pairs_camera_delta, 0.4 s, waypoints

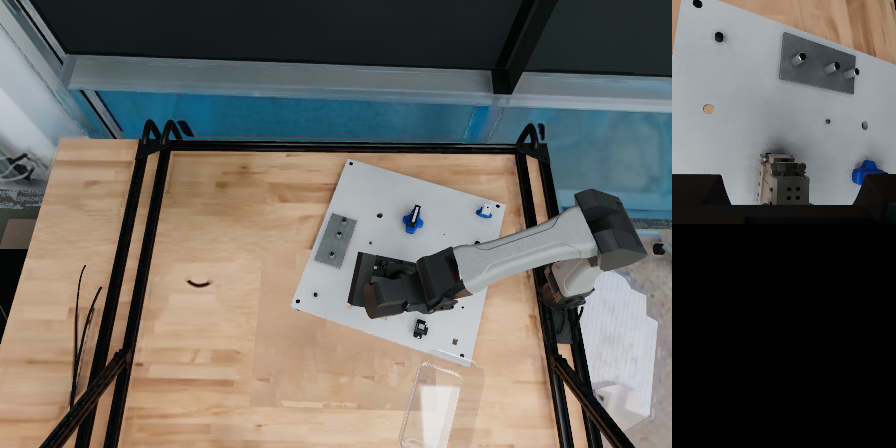R 132 114 988, -30 -6 95, 21 -98 0, 32. Camera 1037, 0 -42 -91

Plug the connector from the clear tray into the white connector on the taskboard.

position x=-5 y=+6 z=+8 rotation rx=-4.4 ry=-4.0 rz=+0.9 grip=-32
